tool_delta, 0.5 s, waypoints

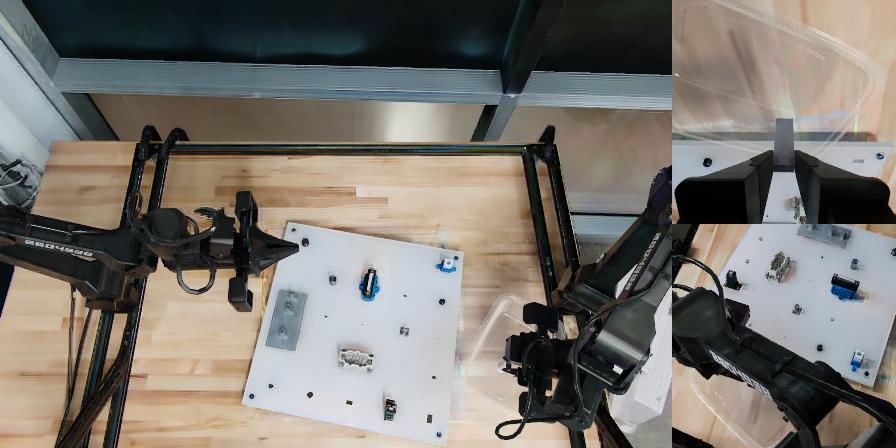R 306 916 155, -40 91 9, -20 1 -98, 16. Camera 1025, 0 91 42, 100 0 0

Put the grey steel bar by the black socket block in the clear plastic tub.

R527489533500500500484
